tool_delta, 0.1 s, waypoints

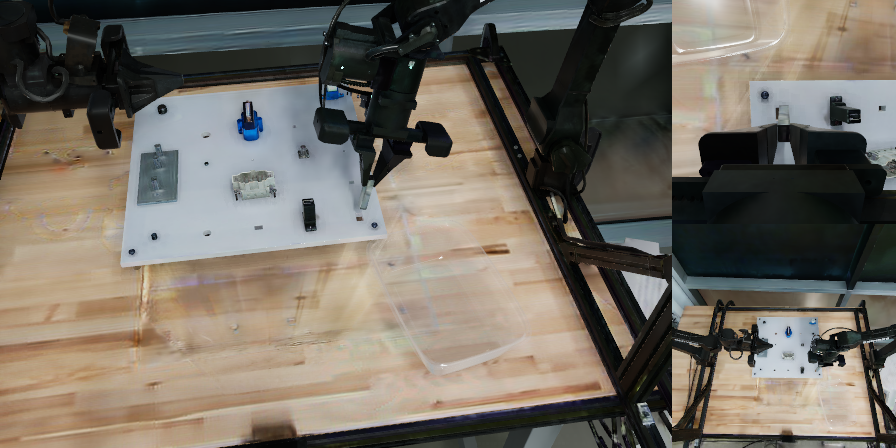R 45 656 686, -22 95 -23, -96 -26 -12, 10. Camera 759, 0 74 67, 100 0 0

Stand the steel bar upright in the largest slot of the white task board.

R494499509498502502490
